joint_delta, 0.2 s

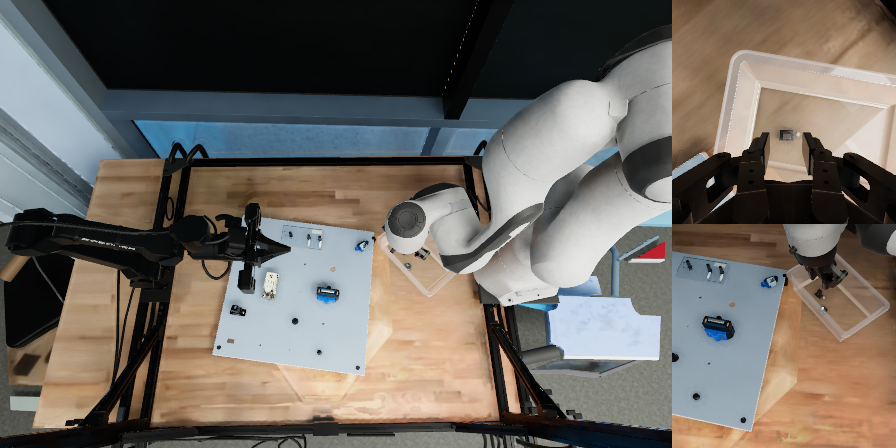R joints -20 -6 10 -172 -31 156 105, 254 -62 72, -17 -20 -96, -76 65 0, 30. Camera 451 300 1072, -1 -39 -92, -100 0 1

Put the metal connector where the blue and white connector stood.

R498505502502493502507500
